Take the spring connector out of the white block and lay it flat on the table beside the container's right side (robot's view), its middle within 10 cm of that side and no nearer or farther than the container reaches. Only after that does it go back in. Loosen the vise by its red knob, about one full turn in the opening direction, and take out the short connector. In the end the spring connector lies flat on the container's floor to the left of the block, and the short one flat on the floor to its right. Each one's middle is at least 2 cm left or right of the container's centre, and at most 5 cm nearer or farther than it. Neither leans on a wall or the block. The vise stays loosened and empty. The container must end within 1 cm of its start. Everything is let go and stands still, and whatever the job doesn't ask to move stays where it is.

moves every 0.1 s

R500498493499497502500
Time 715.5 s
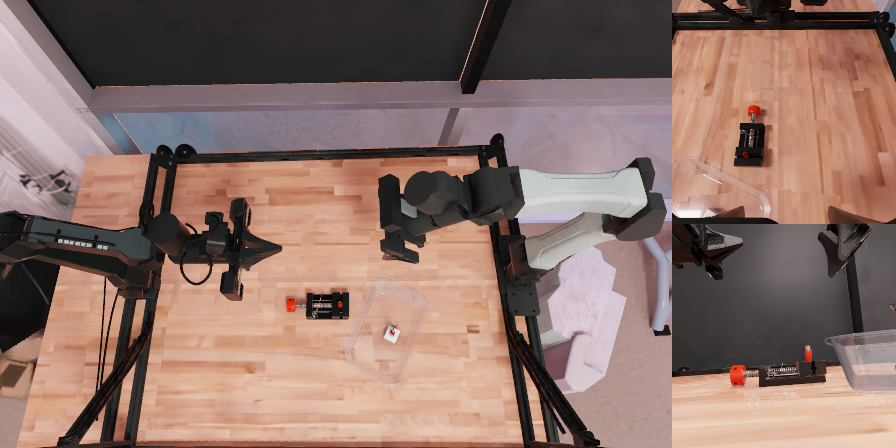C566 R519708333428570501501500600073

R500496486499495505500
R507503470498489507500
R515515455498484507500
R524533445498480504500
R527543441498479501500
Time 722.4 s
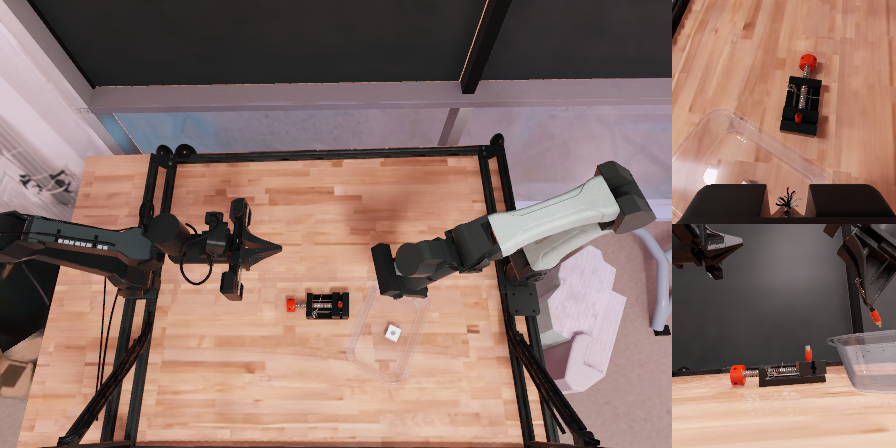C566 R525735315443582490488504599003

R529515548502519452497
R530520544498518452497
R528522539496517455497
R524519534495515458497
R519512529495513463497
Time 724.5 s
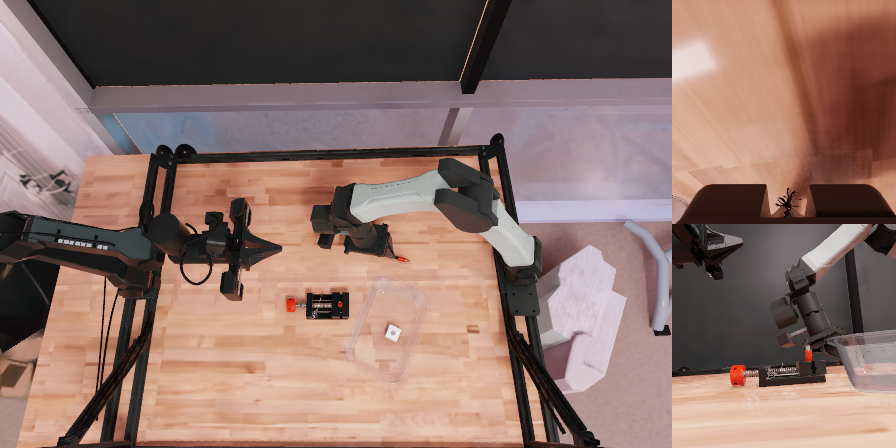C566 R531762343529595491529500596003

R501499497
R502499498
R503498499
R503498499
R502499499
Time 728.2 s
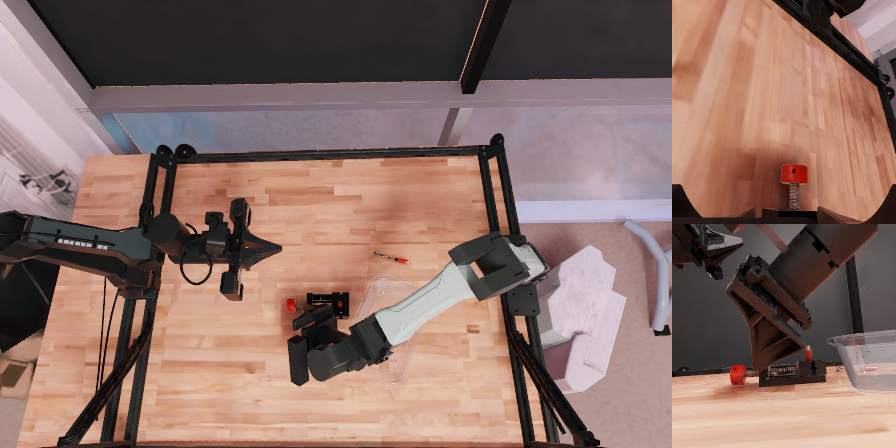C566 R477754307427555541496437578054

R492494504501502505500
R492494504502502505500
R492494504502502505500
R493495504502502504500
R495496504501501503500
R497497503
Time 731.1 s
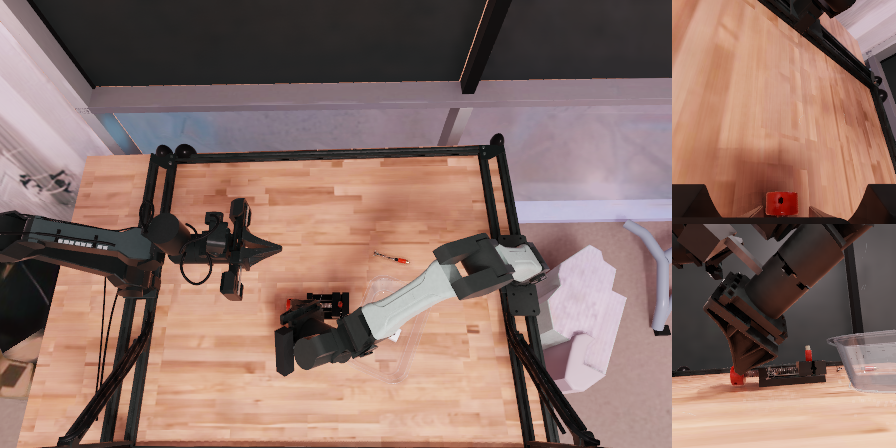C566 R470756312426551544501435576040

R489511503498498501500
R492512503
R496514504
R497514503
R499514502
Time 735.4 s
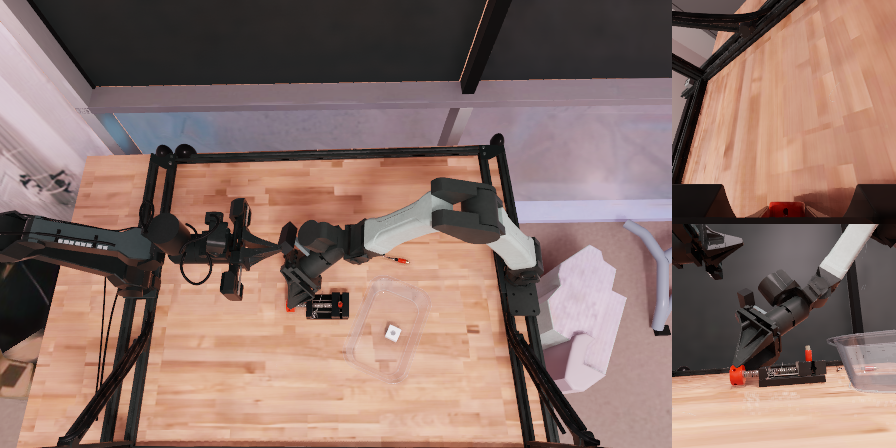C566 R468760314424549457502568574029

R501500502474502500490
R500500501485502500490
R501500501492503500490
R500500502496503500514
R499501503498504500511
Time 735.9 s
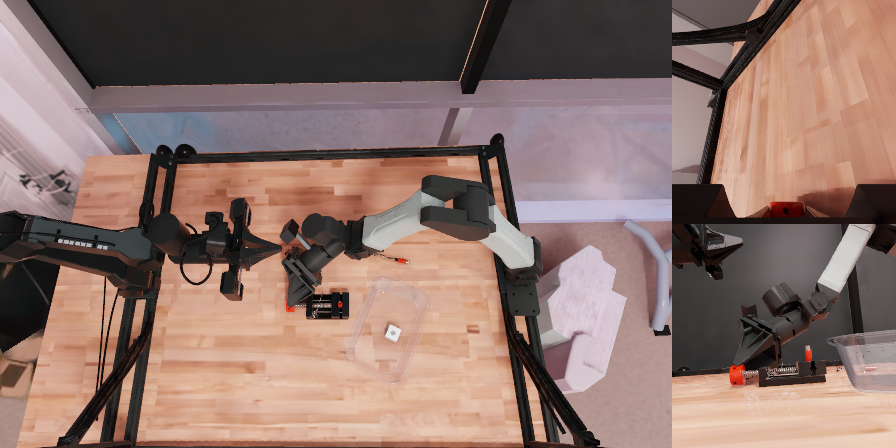C566 R468760314424542451502578563034

R499500507507504500514
R499499510517503499500
R502497512535503498500
R505492515551504497500
R507490514564504496500
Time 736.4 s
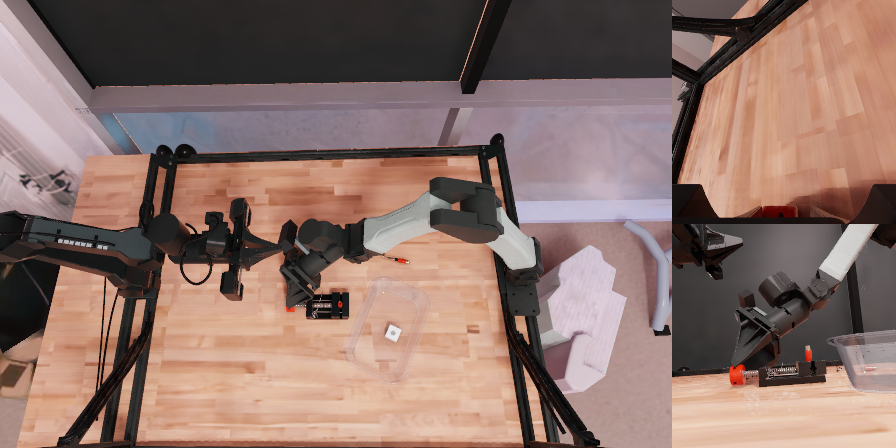C566 R467761315423551461502563578042

R509487512571503496500
R510487508573503496500
R512488509574504495500
R509486510570506498500
R503485505565505501500
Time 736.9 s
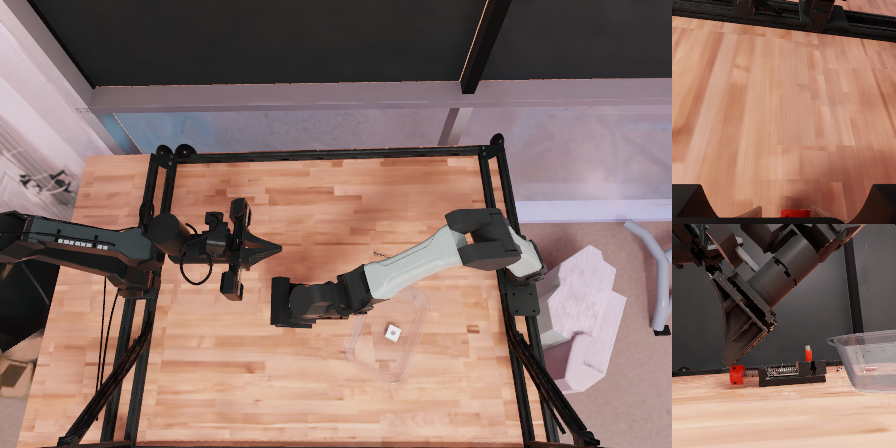C566 R466755310423562513500480598042

R504498509556505499500
R507509515548506497500
R507511522534506497500
R504507523524505499500
R501501519512504501500
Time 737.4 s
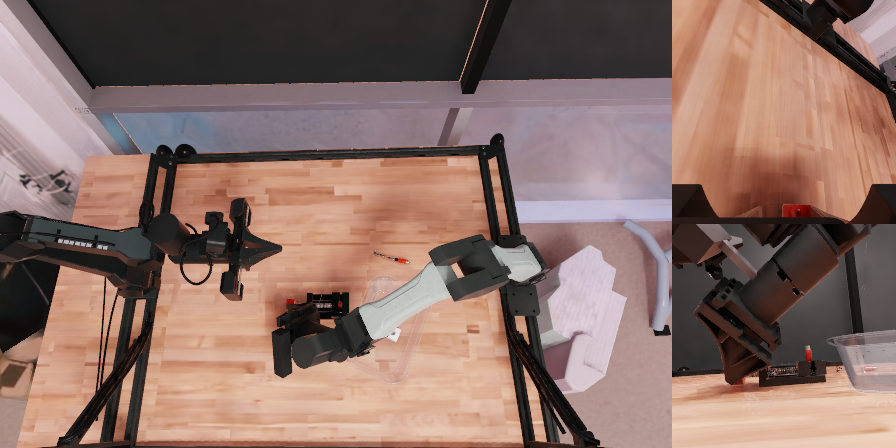C566 R467759310425553539498439579042

R501503516505503500500
R501502512502503500500
R502502510
R503502508
R503503506
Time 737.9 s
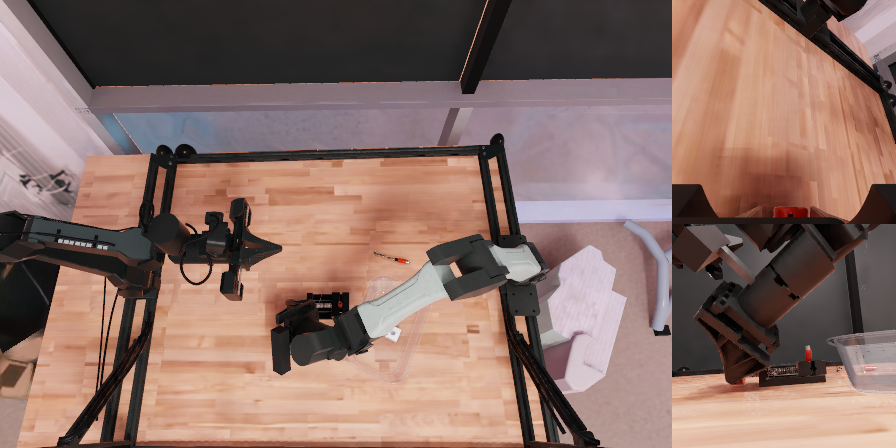C566 R467759312425552541499437578042

R503503506
R503503506
R503503506
R503503505
R502503503
R501502501
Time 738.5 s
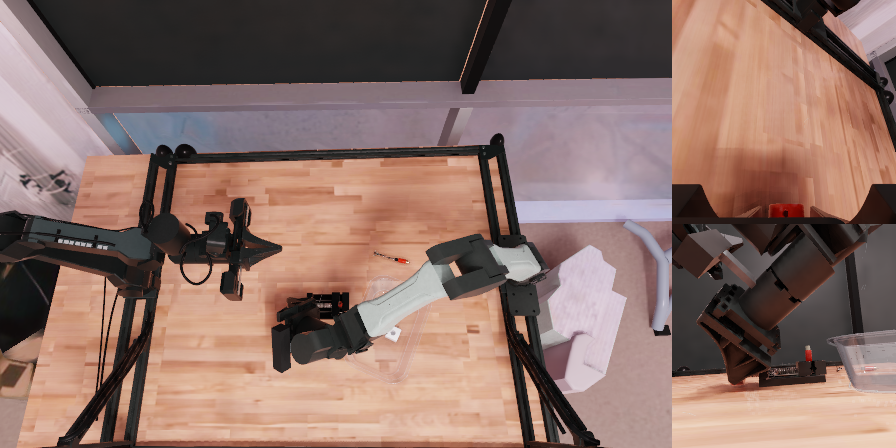C566 R467759314426551543501436577042

hold
hold
R501502499500499499460
R501503497499498499460
R502503496491498498470
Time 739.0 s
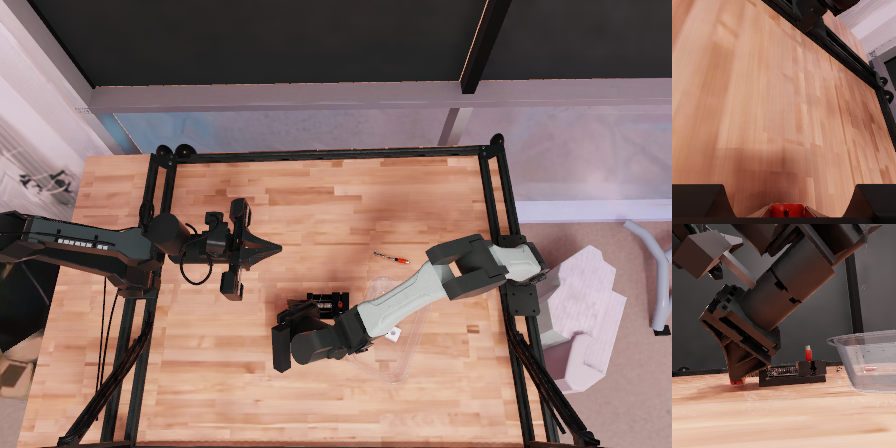C566 R467760314426551543501436577029

R502503495482498498472
R500500492467498499472
R498496490454497500472
R498492489442497500490
R498488488434496500490
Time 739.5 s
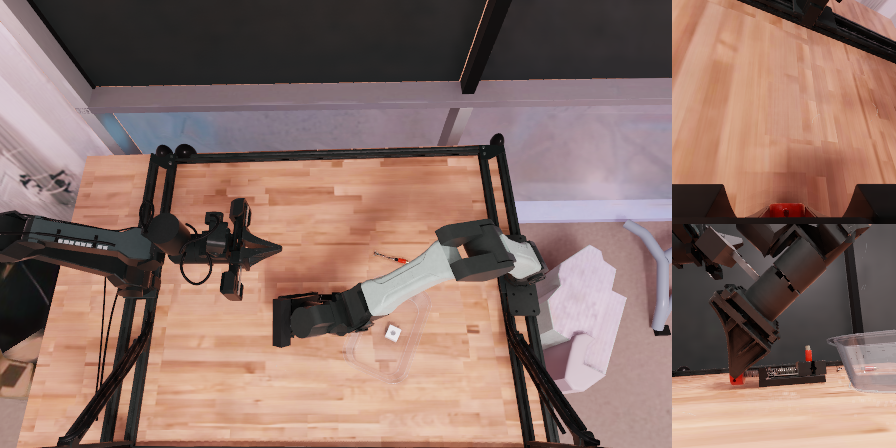C566 R467760314425560527501461592029

R499489489430496499490
R501491490428496499490
R502492491431496499490
R504494493434497499490
R504495495442497499490
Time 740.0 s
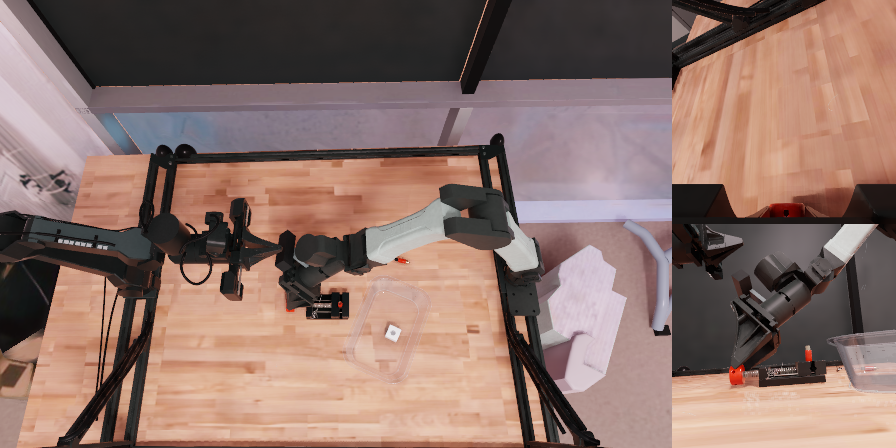C566 R467759314423557471503549587029

R505497496448498498490
R503499497463499499490
R502501499475500499490
R502500499486500499490
R501500499492500499490
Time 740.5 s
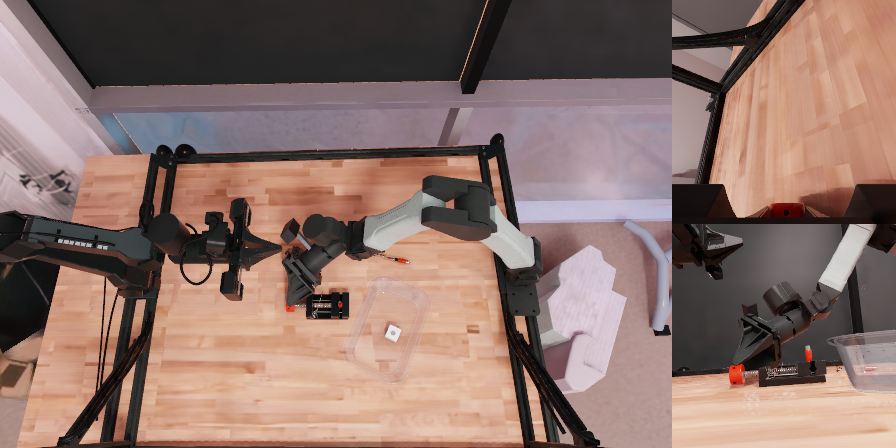C566 R467760314422541453503577563029

R501501500496500498514
R500502501497501498511
R499501505508501498515
R499498508517501499500
R501495510535501498500
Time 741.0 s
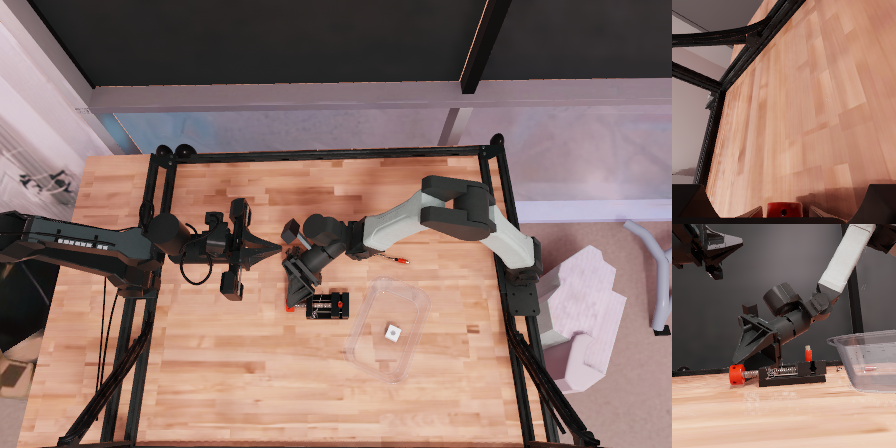C566 R468760314423543453501574567041

R503491514551503496500
R505489515564504495500
R507486512571503495500
R508485507574503495500
R509482505574502495500
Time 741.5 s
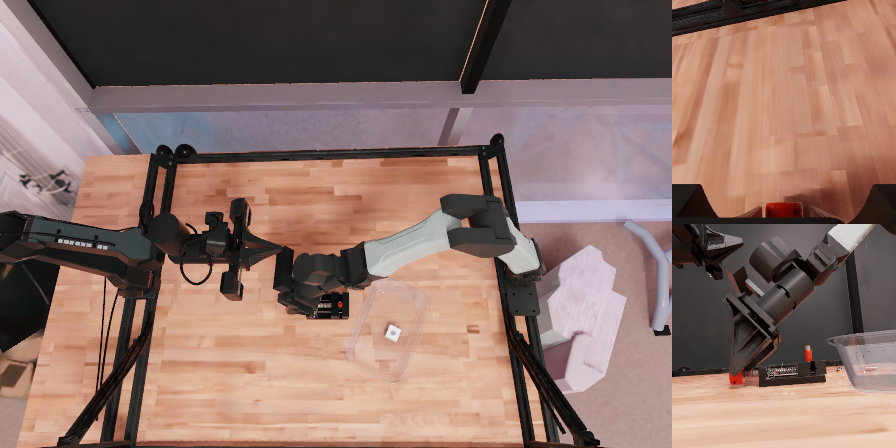C566 R468761314425565490503518598042

R504476503569503499500
R497476502564503502500
R497487503553503501500
R500497505544503499500
R501500511531503499500
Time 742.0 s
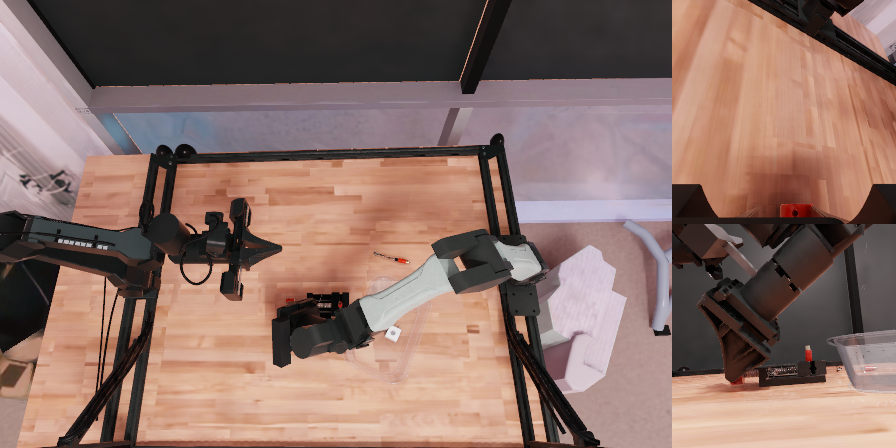C566 R467759311425555537500445583042

R500501512521502499500
R499500509510501500500
R497498504502500501500
R498498502
R498498501
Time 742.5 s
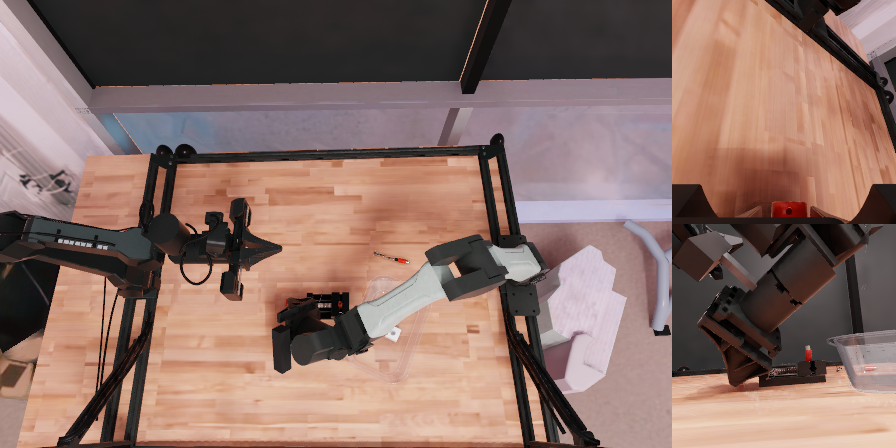C566 R468760314426551543500436576042

hold
R499499499
R499499498
R499499499
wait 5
R500500498499499499460
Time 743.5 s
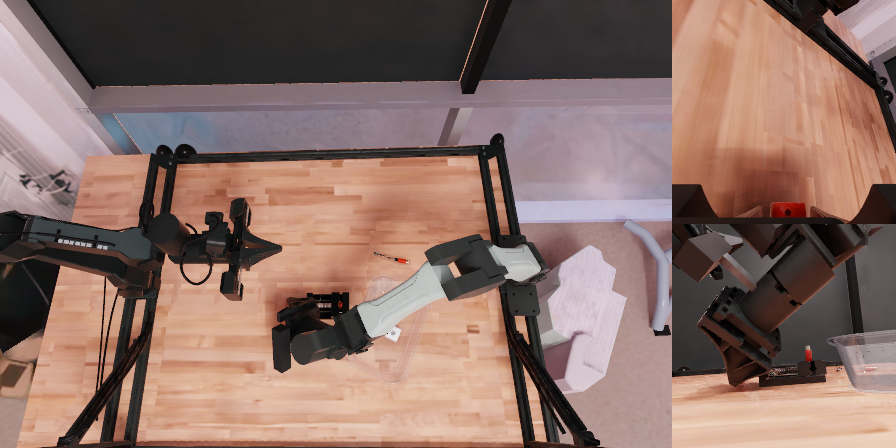C566 R468760314426551544501435576036

R500501497499498498460
R501502495490498498470
R501502494482498498471
R499498491467498499471
R497495488454497500471
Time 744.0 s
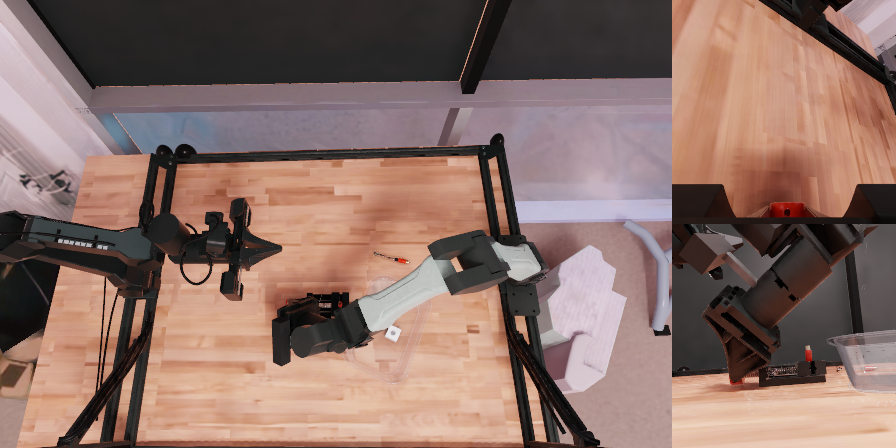C566 R467760314426556537501447585029

R497491488443497500490
R497487487436496501490
R498488488432496500490
R500489490431496500490
R501491491434496500490
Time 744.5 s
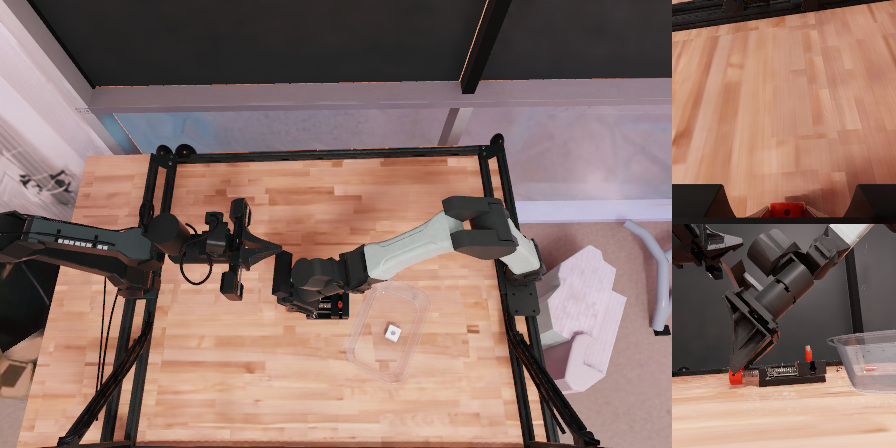C566 R467760314425566494503513599029

R503492493437497499490
R503494495444497499490
R503496498450498499490
R502498499464499499490
R500500501476501500490
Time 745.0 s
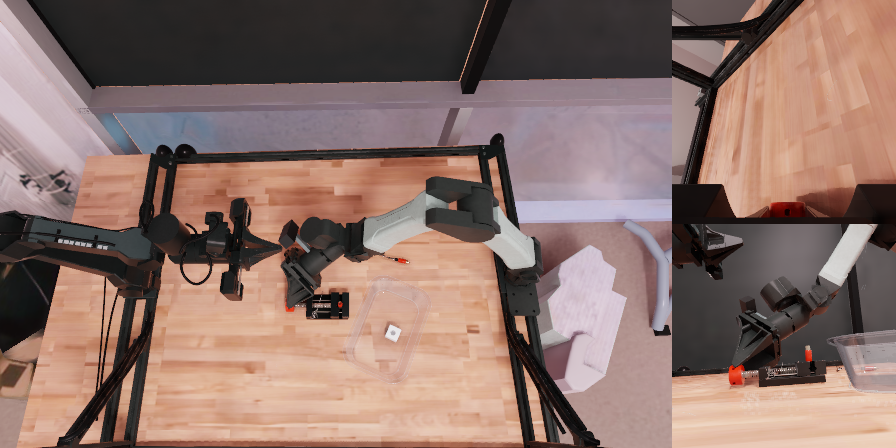C566 R467760314423545455503573568029

R500500501486501500490
R500500501492501500490
R499500502496501499514
R499501503498501499511
R498500506508501499514
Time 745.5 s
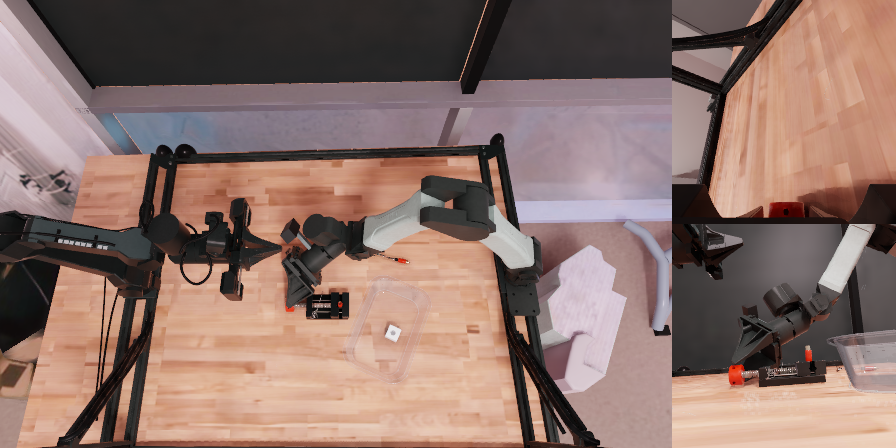C566 R467760314422541452503578562041

R498499508518501499500
R500496510535502498500
R502491514551503496500
R504489513564504495500
R505488510572504495500
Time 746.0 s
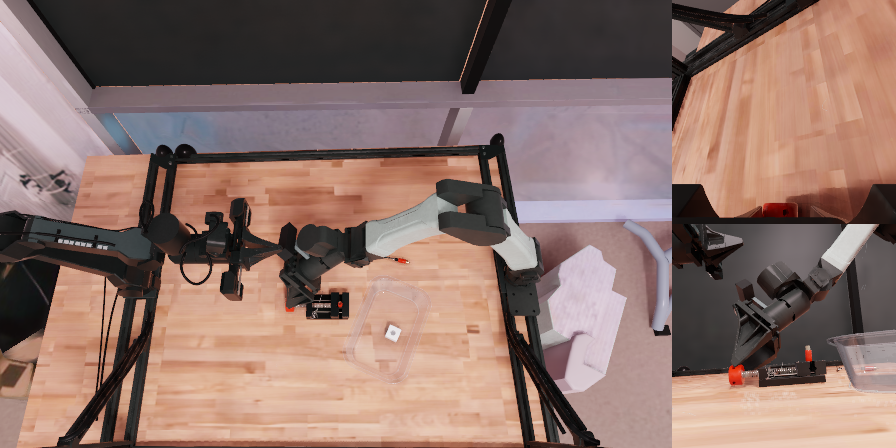C566 R467760315423558473502544590042

R507488506574503495500
R508486506575504495500
R503482507571505499500
R497480504566505502500
R498492504555505501500
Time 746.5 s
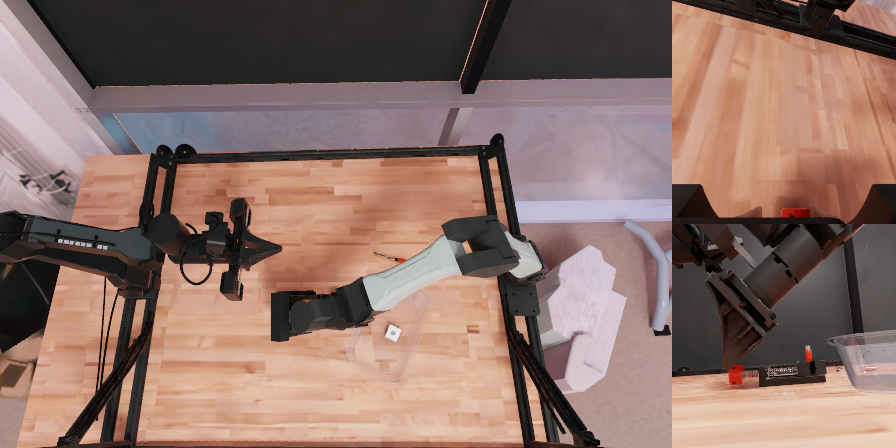C566 R466757310423560522500466594042

R502501509547505499500
R503504517534505499500
R499502518523505500500
R499502517513504500500
R499503513506503500500
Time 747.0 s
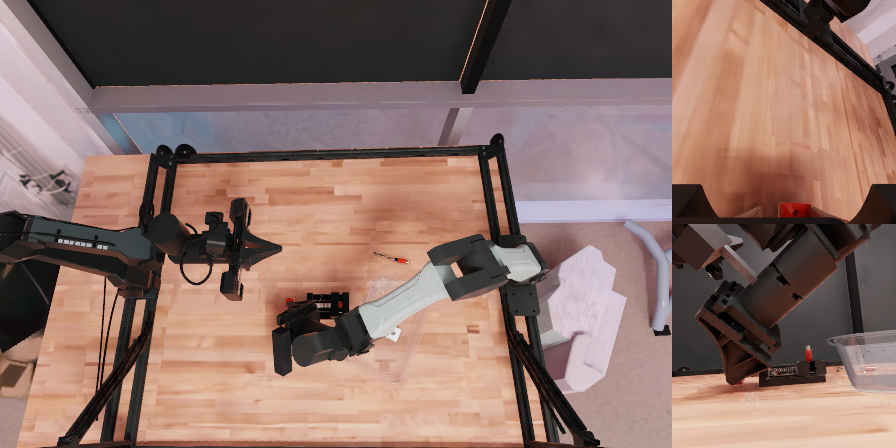C566 R467760312425552540498438578042

R499502509503503500500
R500501507502503500500
R500501504
R501501502
R501501502
R501501502
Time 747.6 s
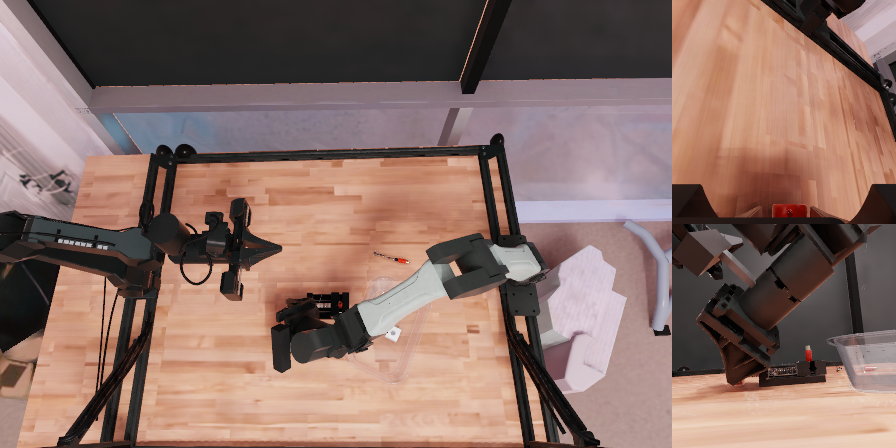C566 R467760313425552541499437578042

R500501502
hold
R499498500
R499498499
R499498499
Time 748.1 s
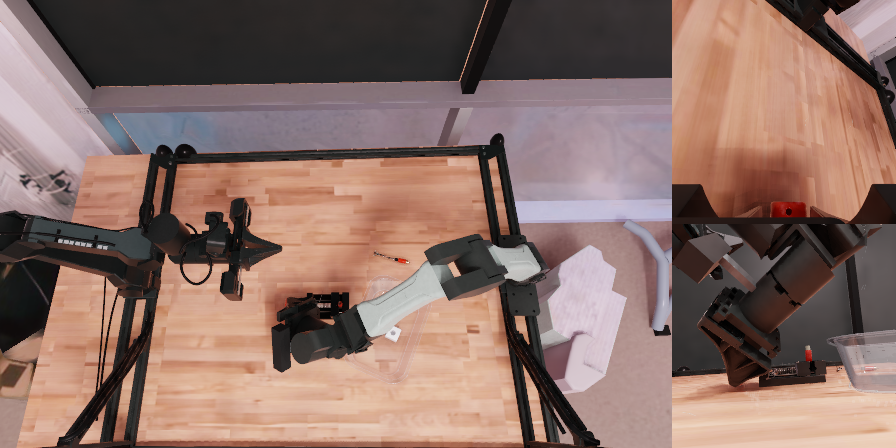C566 R467760314426551543500436577042

R499498498
R499498498
R499498498
hold
hold
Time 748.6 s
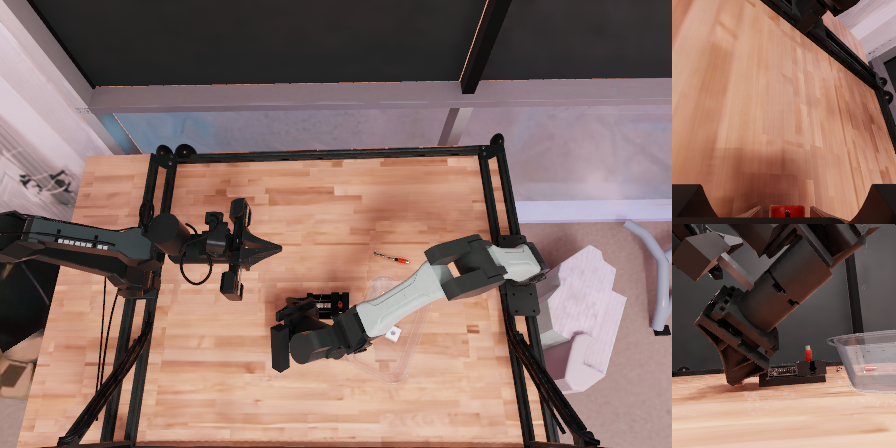C566 R467760314426551543501436577042

hold
hold
hold
hold
R500500499499499499460
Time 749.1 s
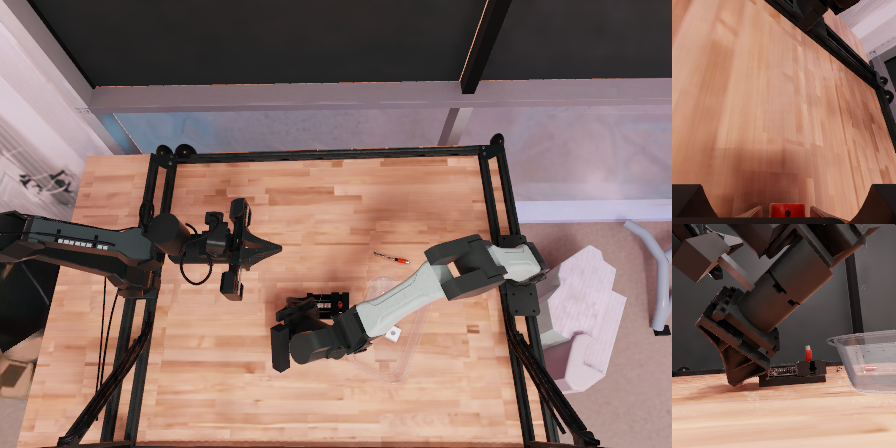C566 R467760314426551544501436577036

R501501498499498499460
R501502496490498499470
R501502494482498499471
R500498491467498500471
R498495488454497501471
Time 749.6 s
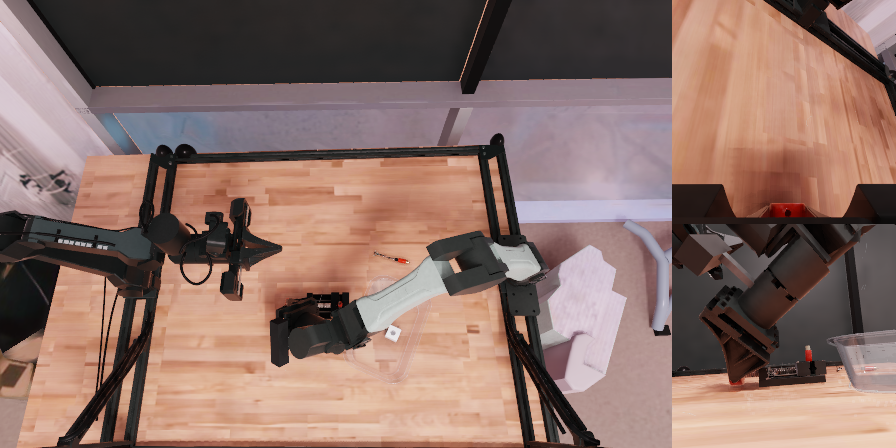C566 R467760314427555540501441581029

R497491487442496502490
R497487487435496503490
R499488488430496503490
R500489490429497502490
R502490491431497502490
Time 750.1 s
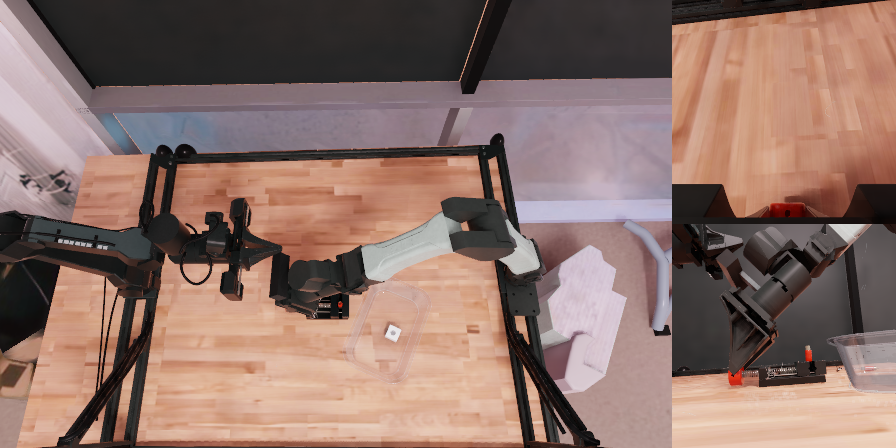C566 R467760314426567490502518598029

R503492494434498502490
R504494495441499502490
R504495497447500501490
R503497499461501501490
R501500501473502501490
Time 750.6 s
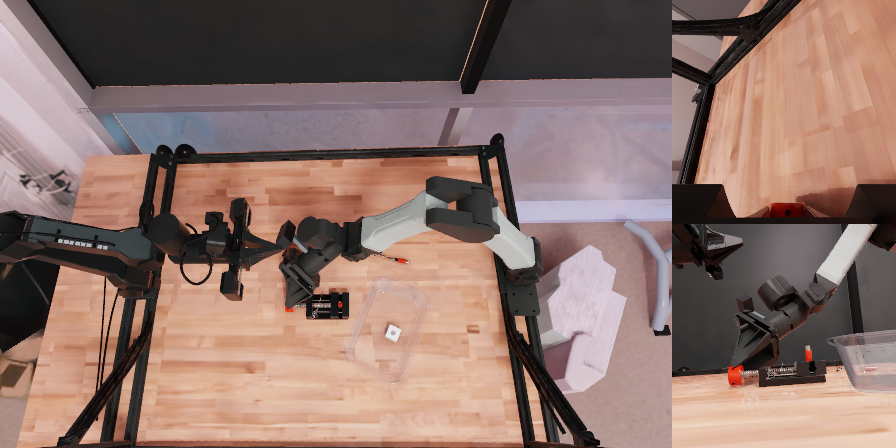C566 R467760314425547454503572569029

R501499501484502501490
R501499501490502501490
R501499501494503501514
R501500501496503501511
R501500501496503501510
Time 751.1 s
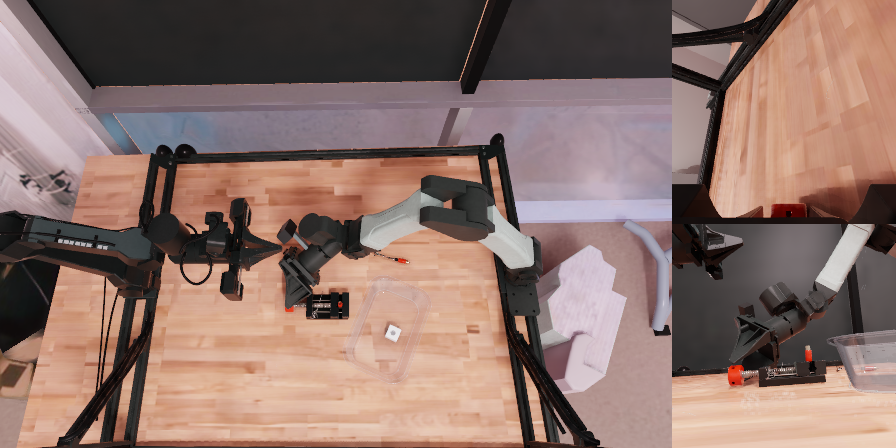C566 R467759314424543451504578562040

R502500501497502502500
R502502502
R502502502
hold
hold
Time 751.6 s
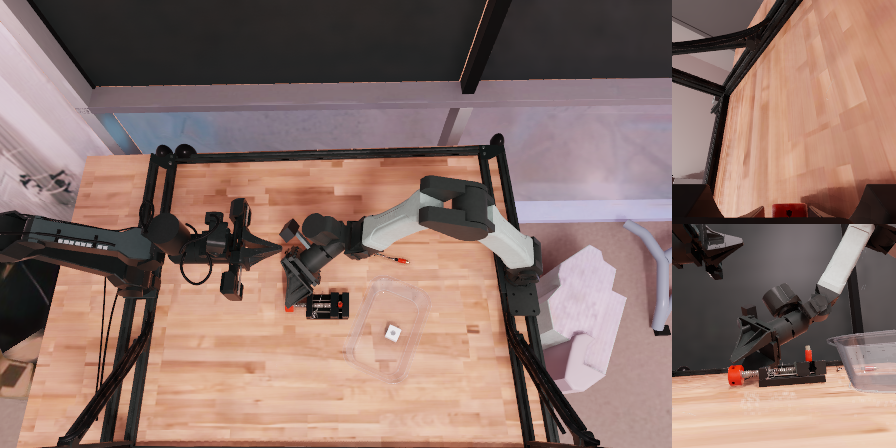C566 R467759314422540451503580560038

R501502500
R502502500
R502502499
R502502499
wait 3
R504499508502500499508
R506496517502501498508
R514490516509501498533
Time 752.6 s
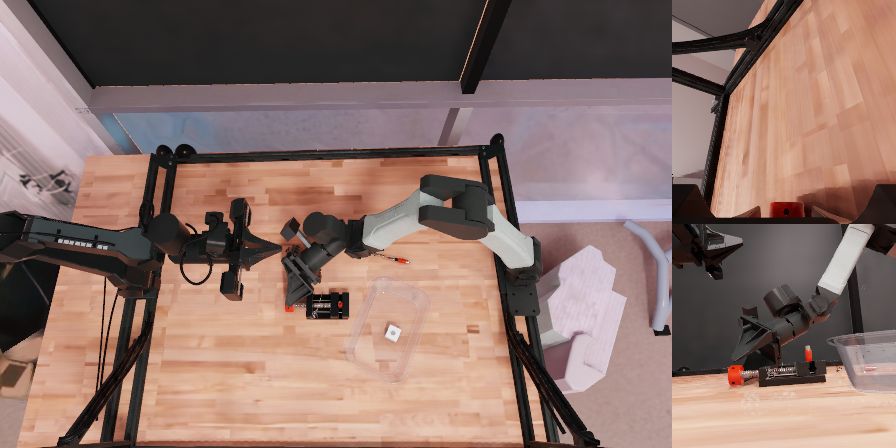C566 R467759315422539451502580560049

R522485515515503497529
R536478509526505494520
R545476505533508492500
R548466501538508494500
R548458494540506496500
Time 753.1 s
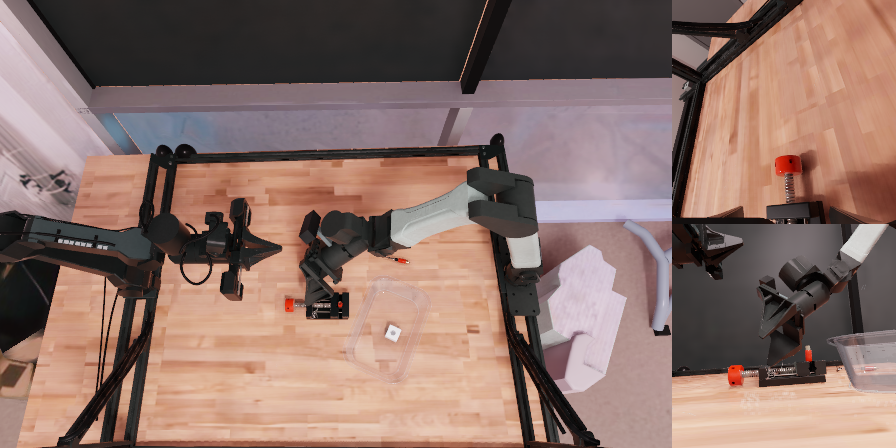C566 R481750316423555469509558581074

R548466496542507496500
R550478502542509495500
R549495507540509493500
R546504509537509493500
R538504511531508494500
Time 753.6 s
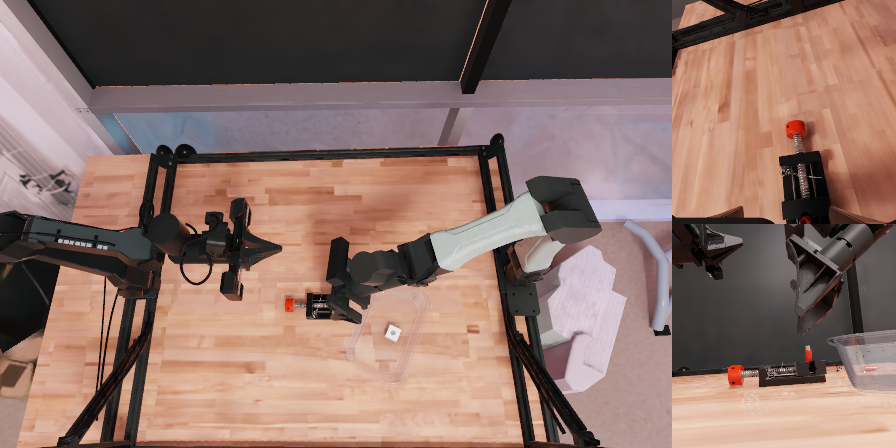C566 R496744310424565497512518597074

R531500510526507496500
R520493508517505499500
R511488505510504502500
R507486505506503502500
R506486503504502502500
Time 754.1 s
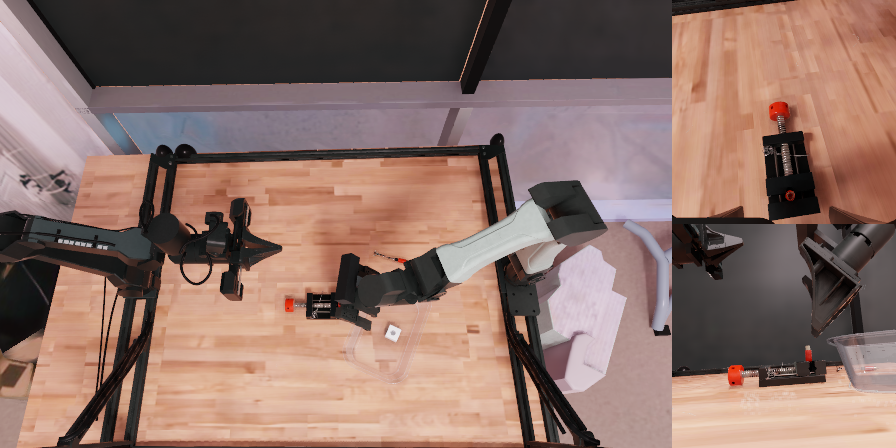C566 R500746311427567511517503599074

R506487501503501502500
R505486500
R505487500
R505487500
R505488499
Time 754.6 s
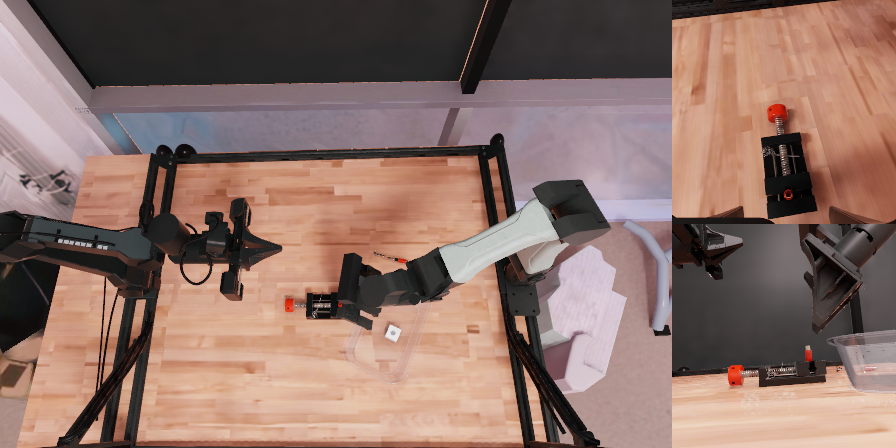C566 R501744311426566512517501598074

R504493500
R503499501
R502502501
R501502501
hold
